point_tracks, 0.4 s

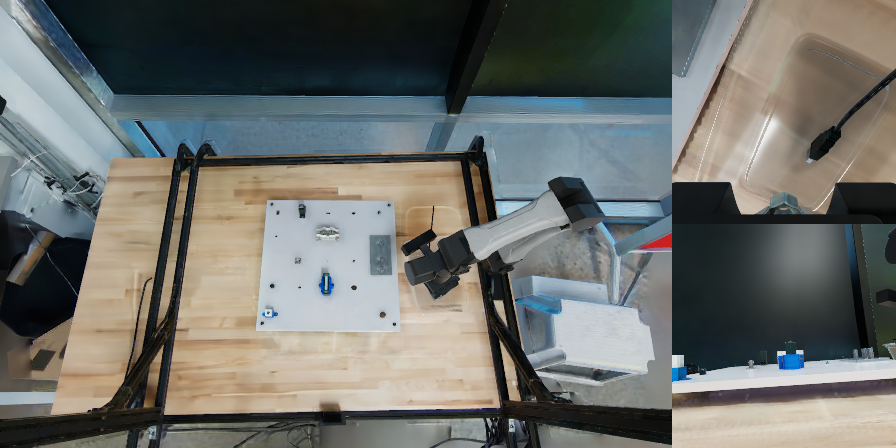R 272 192 1038, -3 40 92, 85 -47 23, 20. Camera 1078, -1 -39 -92
0: (451.7, 284.5, 0.928)
1: (432.2, 299.8, 1.033)
2: (444.1, 292.1, 1.043)

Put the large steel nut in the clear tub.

0: (450.4, 285.4, 0.951)
1: (436.0, 297.7, 1.060)
2: (442.1, 294.3, 1.064)
